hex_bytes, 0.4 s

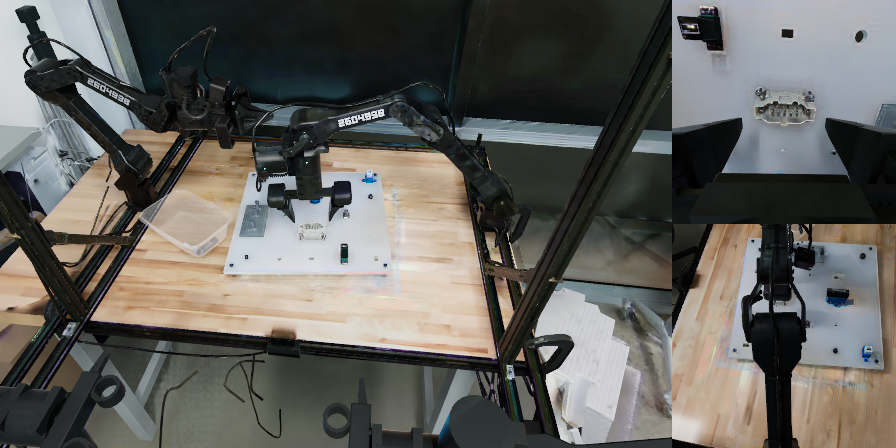R -56 669 741, 2 100 3, -100 2 -4, 79. Camera 760, 0 68 73, 100 0 0

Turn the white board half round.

80481A81C7FB84B842006
